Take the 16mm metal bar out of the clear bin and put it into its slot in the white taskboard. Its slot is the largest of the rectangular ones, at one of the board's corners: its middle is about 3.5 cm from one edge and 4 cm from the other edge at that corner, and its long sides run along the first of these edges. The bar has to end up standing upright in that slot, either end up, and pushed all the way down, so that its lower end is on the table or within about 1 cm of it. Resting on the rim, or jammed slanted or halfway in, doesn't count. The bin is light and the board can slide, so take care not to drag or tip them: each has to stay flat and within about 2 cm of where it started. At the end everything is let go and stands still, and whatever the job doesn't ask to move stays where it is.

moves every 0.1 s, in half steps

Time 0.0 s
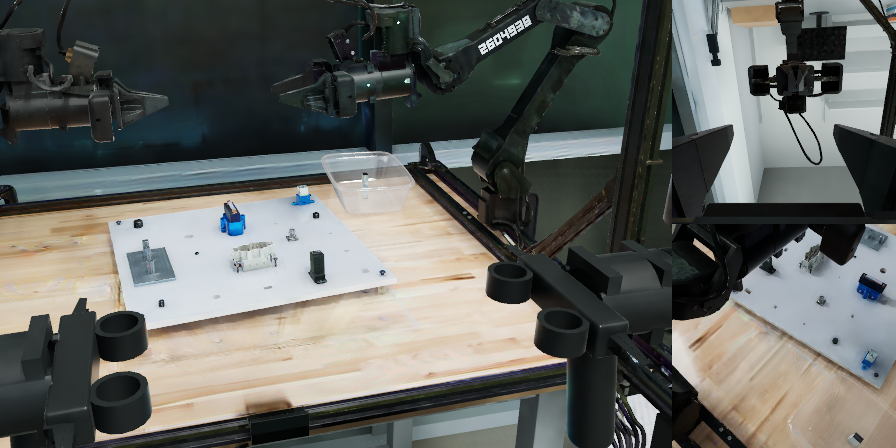C523 R477560514403507477523495403080

R510510521494510488460
R519522542487520476460
R525528559483524471464
R527532563483524471483
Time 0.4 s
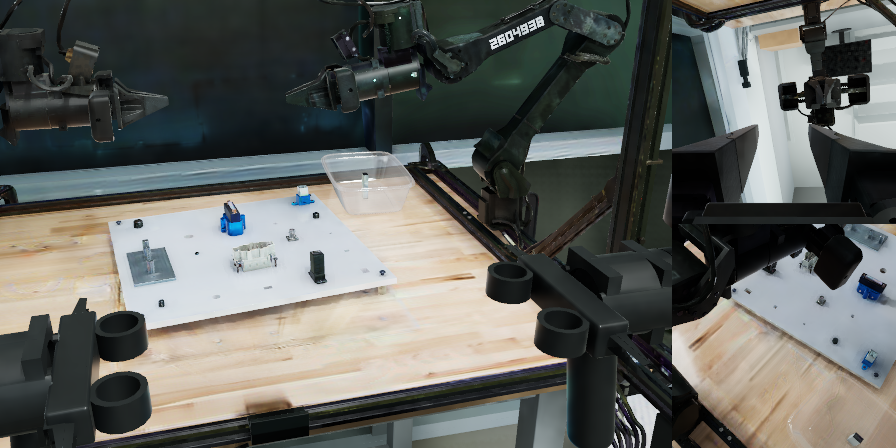C523 R481564523403520489508484402037

R519520540490516483493
R519520540490514483500
R524526553486520478500
R519520542488516482500
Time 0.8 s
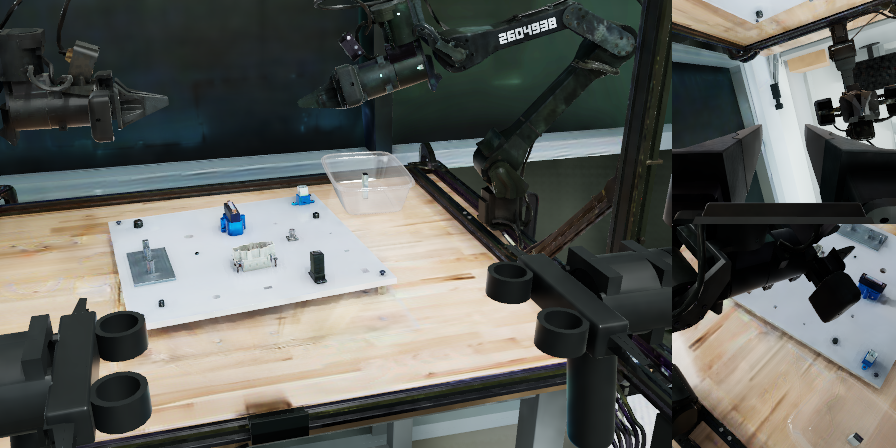C523 R485569532405532499493475403033

R520520538488514482500
R524524553487518476500
R520520541491514482500
R520520538490514483500
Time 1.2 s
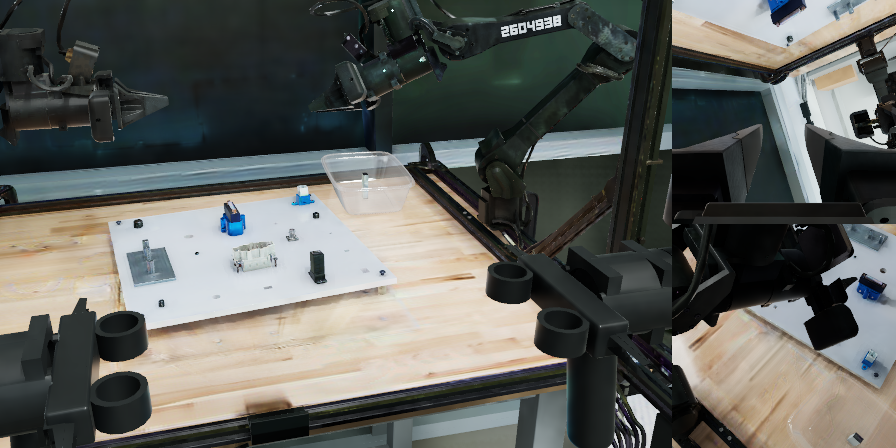C523 R490572540411544506479470407033

R524526550486518478500
R519520542491516482500
R520522538489516480500
R524526550487520476500
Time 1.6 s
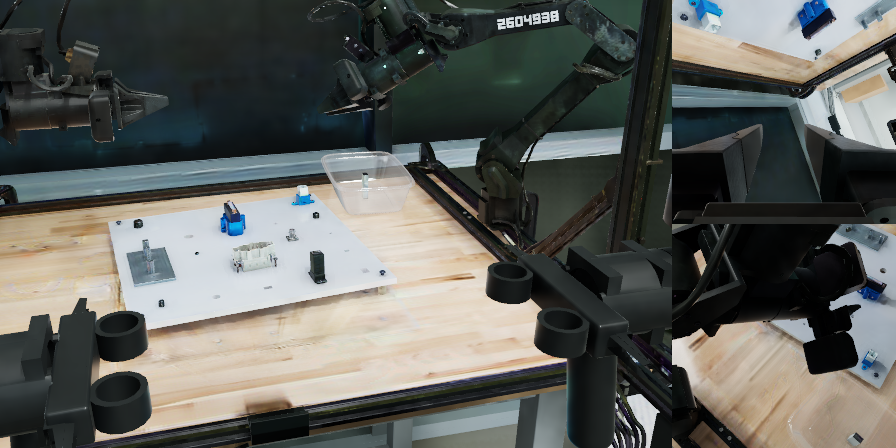C523 R493576548417554511467467412033

R519520542490514483500
R519522540490514483500
R525528549486518478500
R522522539488516482500
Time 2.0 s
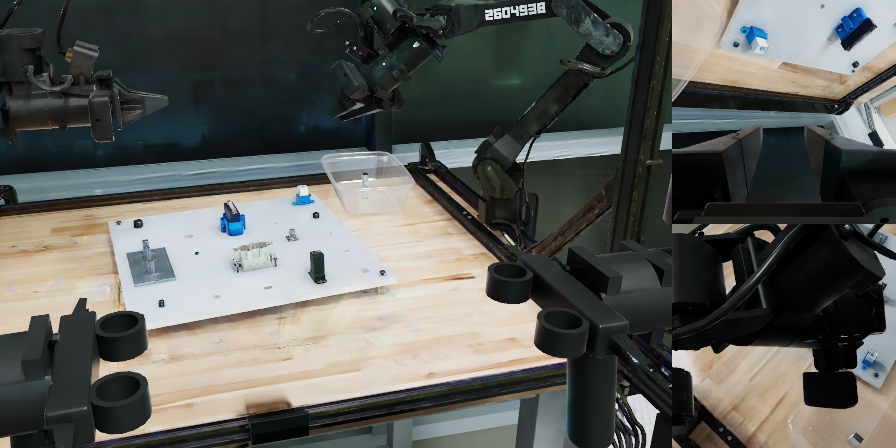C523 R499581558429568516449465421033

R522524539489514480500
R524530550487518476500
R519522540490514483500
R518524537490514483500
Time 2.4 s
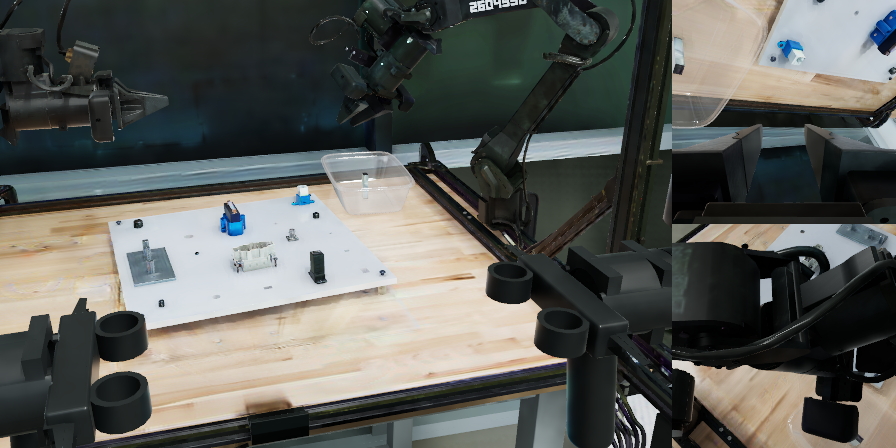C523 R503586566440578517437467430033

R523532548487520476500
R520524538491516482500
R519526535488514482500
R523536545486518478500
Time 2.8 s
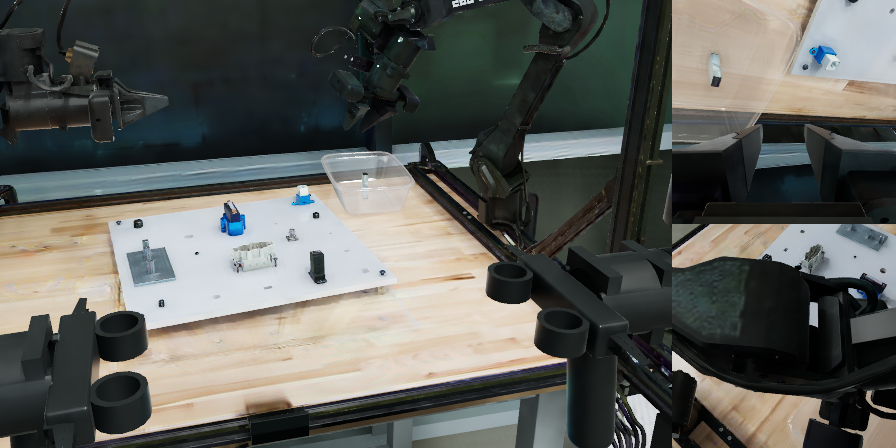C523 R507591574453587516425471441033

R518528537490516483500
R516530533491514482500
R520542541485518475500
R517534531488516482500
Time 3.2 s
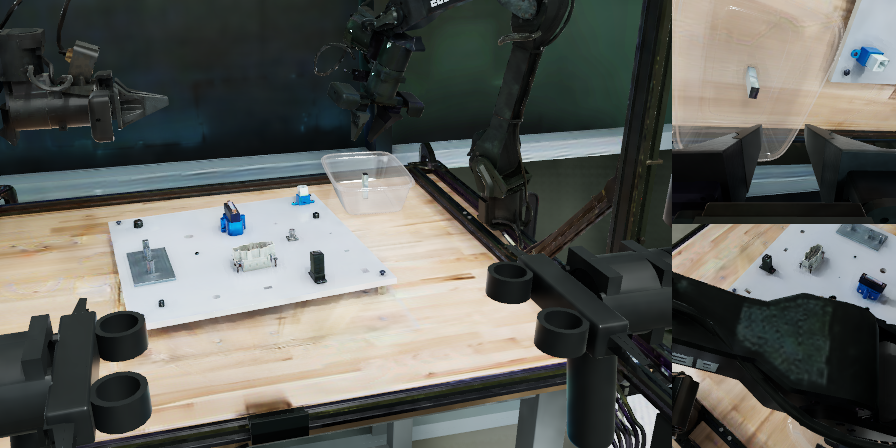C523 R510598581467593513416477451033

R515534525490514483500
R512538521489516480500
R512536521488516482500
R510530514490514483500
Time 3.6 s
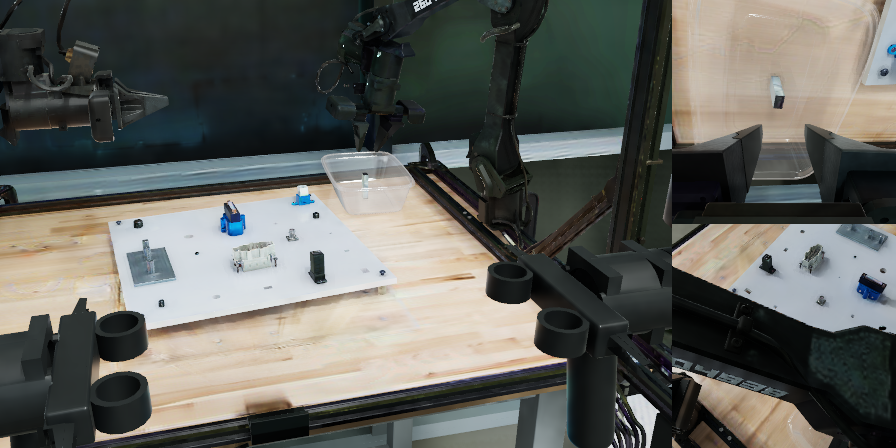C523 R513605586481598509408485463033

R505526511491512484500
R504522508493512485500
R505518506494510488500
R502512504496506492500
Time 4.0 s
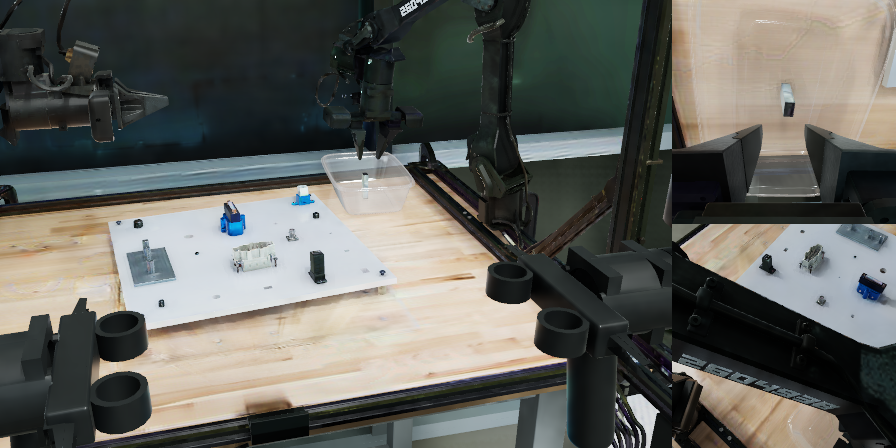C523 R514609587490599505405492470033

R502512501494506491500
R502510501494508488500
R502512501494510488500
R503512499494510488500
